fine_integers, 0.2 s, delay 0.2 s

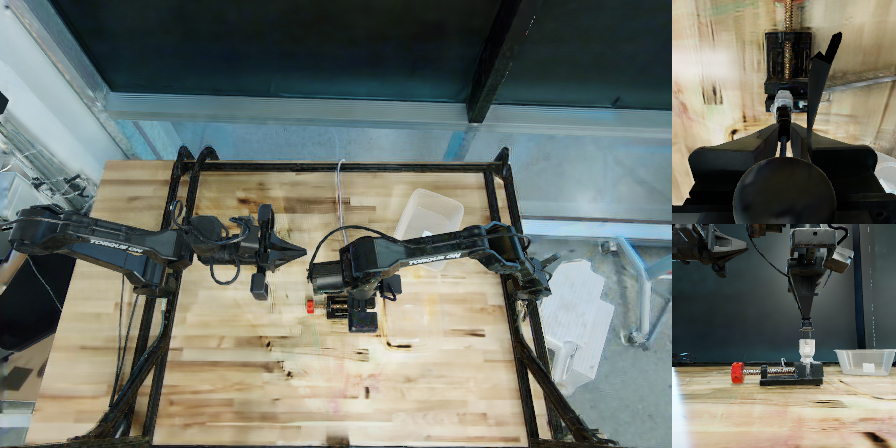R 419 54 128, 0 0 -100, 2 -100 0, 10. Camera 472 302 1043, 0 -42 -91, -100 -1 0
41930,5434,12780,-31386,-289,-75,1046

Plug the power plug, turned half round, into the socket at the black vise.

41825,5434,12097,-31389,-139,-32,0
